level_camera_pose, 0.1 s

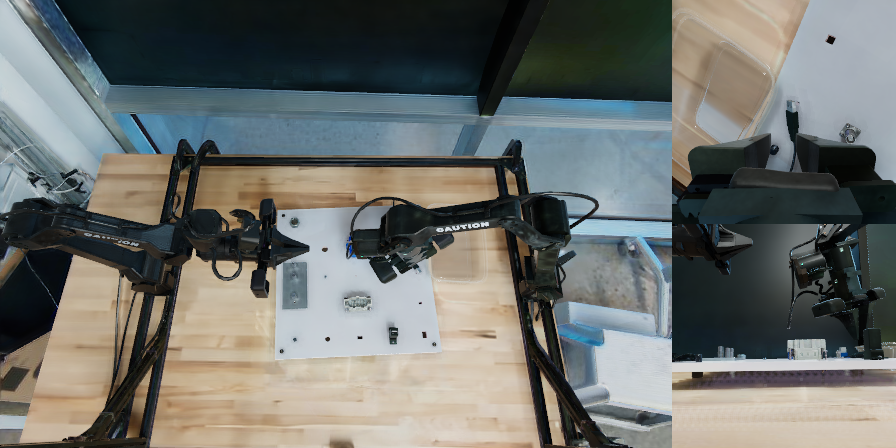R 181 948 357, 27 95 16, -84 31 -44, 24. Camera 1033, -1 90 43, 100 1 0
R545737339527595516416531456024

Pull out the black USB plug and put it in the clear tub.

R544739339535593514419537455027
